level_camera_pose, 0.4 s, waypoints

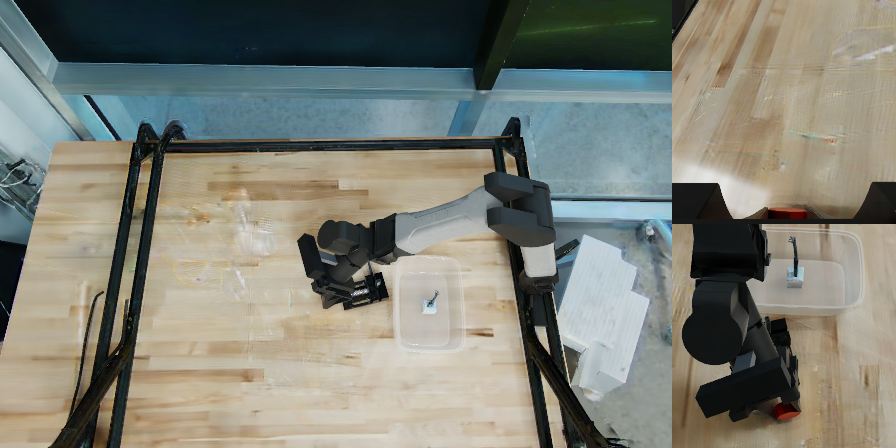R -21 1048 278, -63 68 -38, -26 28 92, 32. Camera 1076, 0 92 40, 100 0 0
R495762319437568462474528592032

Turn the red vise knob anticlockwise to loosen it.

R495762318446553435478566572018
